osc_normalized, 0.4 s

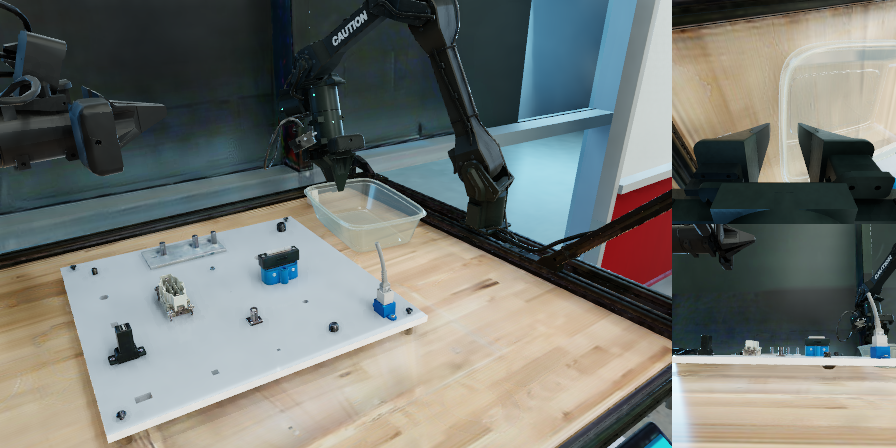R 136 -259 53, 6 36 -93, 16 92 36, 28. Camera 699 557 402, -52 -76 -40, -83 56 0

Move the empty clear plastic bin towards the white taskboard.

[0.006, 0.007, -0.012, -0.009, -0.002, 0.013, 1.00]
